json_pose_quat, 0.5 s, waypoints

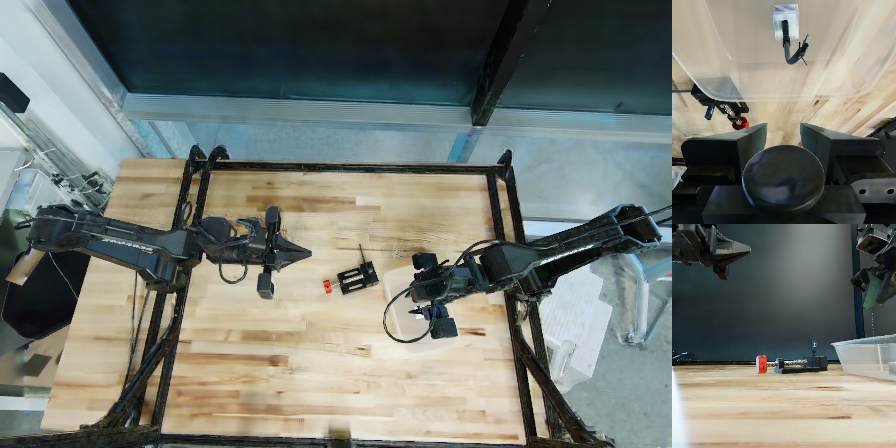R 304 70 128, 54 10 -83, -18 98 -1, 33. Camera 465 287 1027, 2 -42 -91, -100 -3 -1
{"arm": {"position": [0.304, 0.070, 0.128], "rotation": [0.288, -0.090, 0.953, 0.023], "gripper": 0.033}}

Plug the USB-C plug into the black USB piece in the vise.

{"arm": {"position": [0.292, 0.070, 0.087], "rotation": [0.205, -0.114, 0.972, 0.026], "gripper": 0.032}}
